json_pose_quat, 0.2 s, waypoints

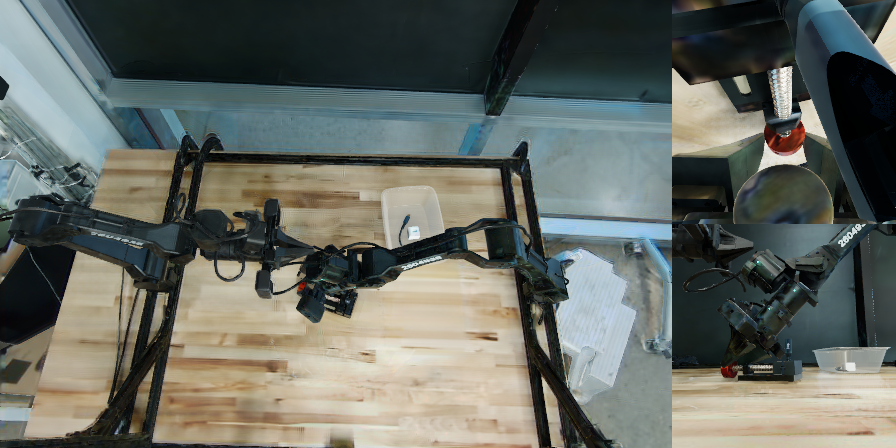R 565 10 29, 67 -3 -74, 31 92 24, 35. Camera 471 300 1057, 2 -41 -91, -100 -3 -1
{"arm": {"position": [0.565, 0.010, 0.029], "rotation": [0.353, 0.193, 0.913, 0.059], "gripper": 0.035}}

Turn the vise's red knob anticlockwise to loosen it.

{"arm": {"position": [0.564, 0.009, 0.028], "rotation": [0.360, 0.215, 0.898, 0.137], "gripper": 0.027}}
